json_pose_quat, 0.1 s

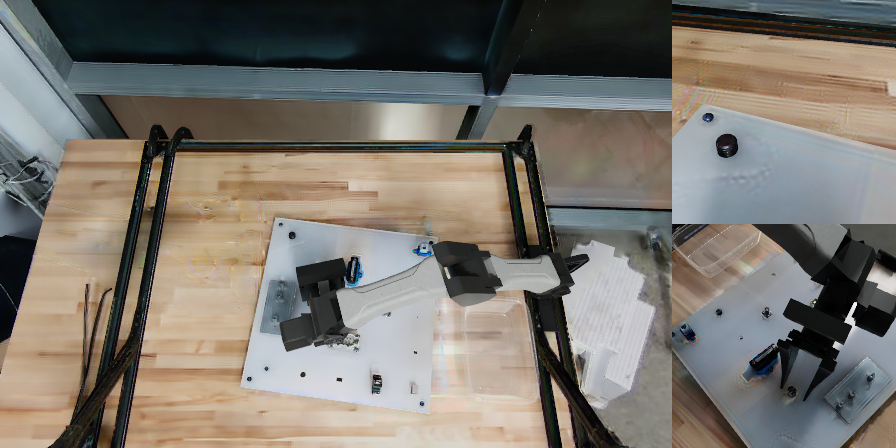R 498 -20 41, 20 -91 -37, -98 -22 0, 43. Camera 460 315 1040, 0 -41 -91, -100 -1 0
{"arm": {"position": [0.498, -0.020, 0.041], "rotation": [0.351, 0.646, -0.516, 0.439], "gripper": 0.043}}

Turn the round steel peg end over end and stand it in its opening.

{"arm": {"position": [0.497, -0.023, 0.041], "rotation": [0.358, 0.642, -0.510, 0.446], "gripper": 0.042}}
